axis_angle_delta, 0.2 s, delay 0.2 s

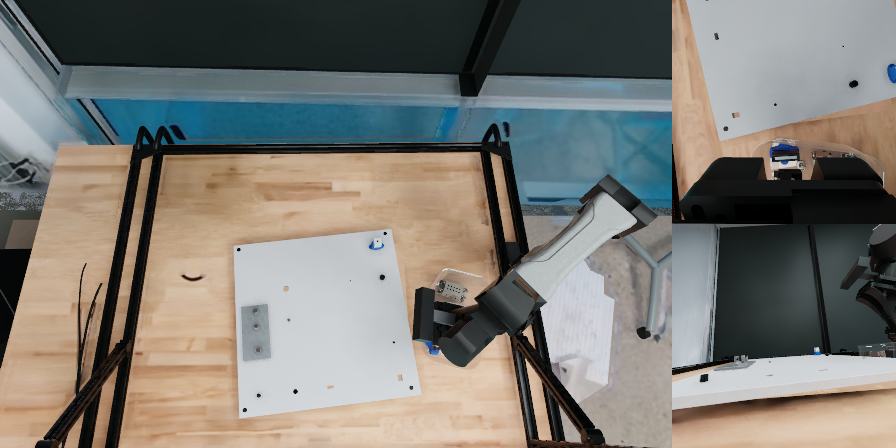R 199 141 115, 35 -6 -93, -13 -99 2, 11. Camera 446 308 1057, -2 -40 -92, -100 1 1

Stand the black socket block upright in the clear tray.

position: -3.7 -2.1 -1.3; rotation: -0.07 -0.12 -0.99 3.8; gripper: 0.0
